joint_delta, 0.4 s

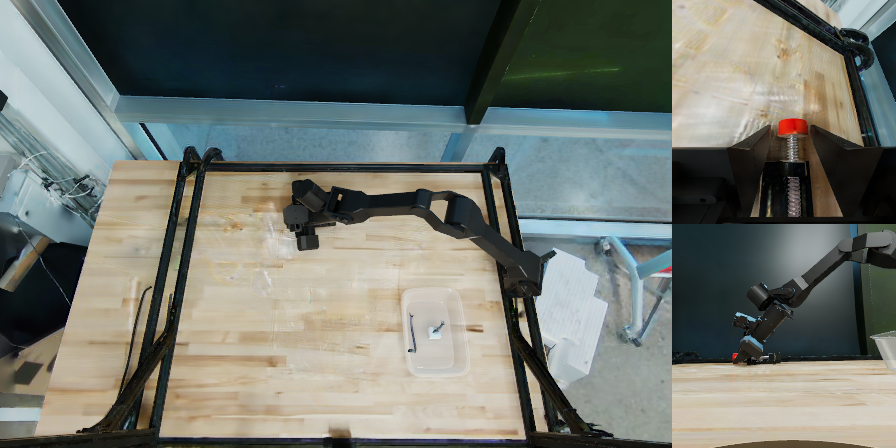R joints -17 143 107 -8 0 -32, 606 -188 27, 68 -22 -70, 11 -92 39, 46. Camera 476 306 1034, 0 -43 -90, -100 -1 0

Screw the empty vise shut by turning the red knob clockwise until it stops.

R465537604378376570496
